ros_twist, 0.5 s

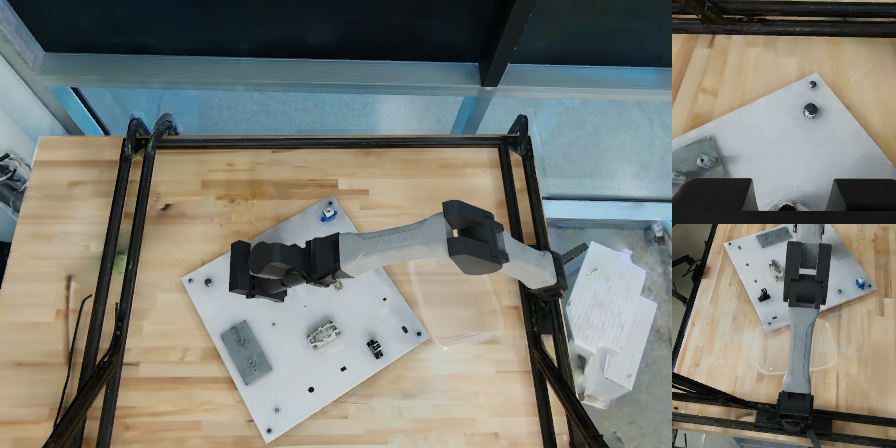R 602 19 47, 73 3 -68, 3 -100 0, 13. Camera 451 300 1072, -1 -39 -92, -100 0 1

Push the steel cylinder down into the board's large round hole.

twist: {linear: {x: 0.000, y: 0.000, z: 0.019}, angular: {x: 0.00, y: 0.00, z: 0.00}}
gripper: {position: 0.044}
